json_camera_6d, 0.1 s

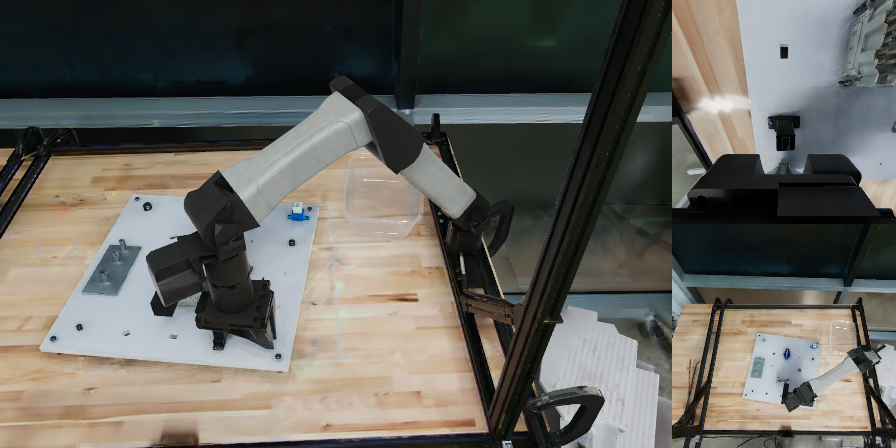R -99 173 840, 2 75 67, 10 -66 74, 14. Camera 727, 0 -75 -66
{"arm": {"position": [-0.099, 0.173, 0.840], "rotation": [-0.995, -0.054, 0.086, 0.100, -0.664, 0.741], "gripper": 0.014}}

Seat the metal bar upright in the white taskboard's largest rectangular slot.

{"arm": {"position": [-0.099, 0.174, 0.840], "rotation": [-0.995, -0.053, 0.084, 0.098, -0.665, 0.741], "gripper": 0.040}}
